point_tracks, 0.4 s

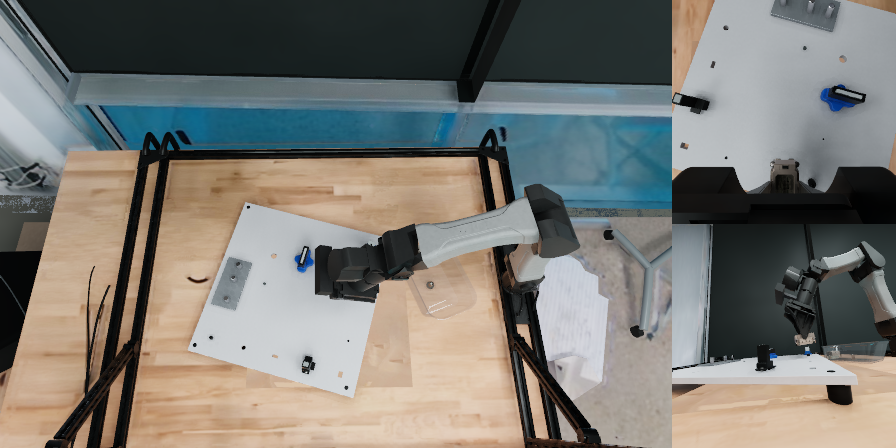R 46 147 982, -44 37 82, -2 -92 40, 30. Camera 1057, 1 -40 -92
0: (385.4, 276.1, 0.883)
1: (357.2, 302.1, 0.972)
2: (356.3, 279.9, 0.992)

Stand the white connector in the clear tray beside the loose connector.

0: (411.2, 259.1, 0.883)
1: (378.4, 288.2, 0.965)
2: (374.7, 271.3, 0.981)
